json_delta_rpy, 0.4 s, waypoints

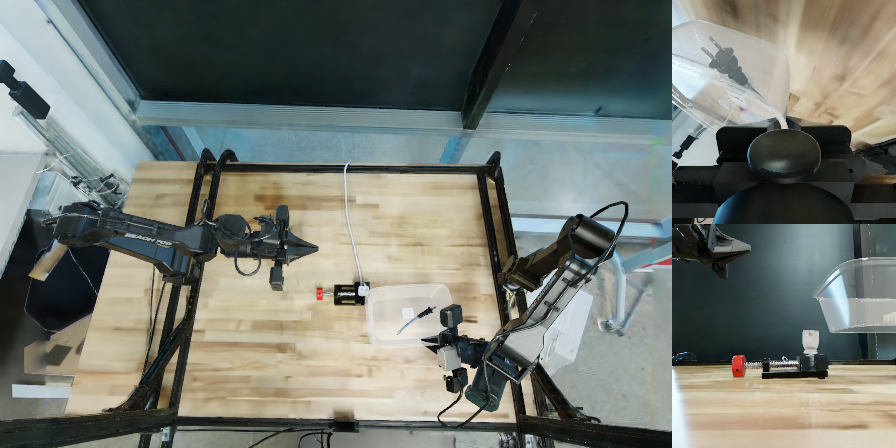R 268 182 106, 69 -25 -68, -11 89 -44, 3. Camera 482 298 1030, 1 -42 -91, -100 -2 0

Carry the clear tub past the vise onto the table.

{"arm": {"position": {"x": 96.2, "y": 53.4, "z": 8.0}, "rotation": {"roll": 0.3, "pitch": 0.4, "yaw": 10.1}, "grip": 0.00}}
